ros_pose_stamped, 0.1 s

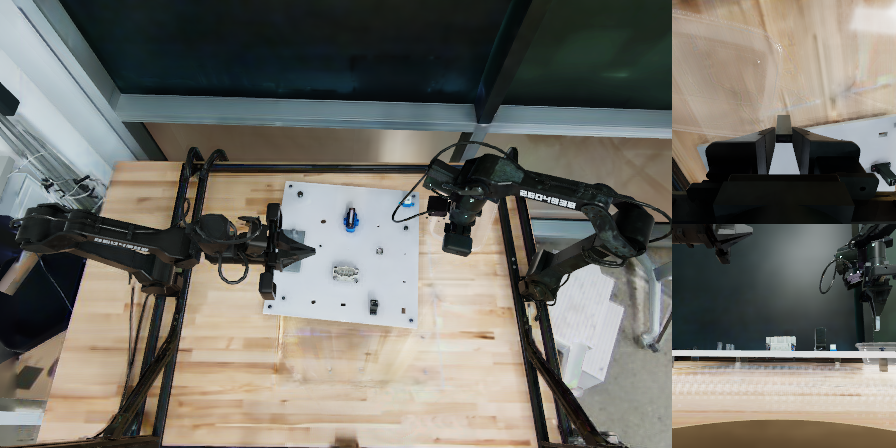R 214 -111 140, 3 4 -100, 23 97 5, 16. Camera 483 297 1044, 1 -42 -91, -100 -2 0
pose: {position: {x: 0.2139, y: -0.1111, z: 0.1397}, orientation: {x: 0.116, y: 0.993, z: 0.023, w: 0.011}}
gripper: {position: 0.0157}

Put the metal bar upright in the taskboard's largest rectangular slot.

pose: {position: {x: 0.2345, y: -0.0796, z: 0.1393}, orientation: {x: 0.101, y: 0.994, z: 0.028, w: 0.024}}
gripper: {position: 0.0000}
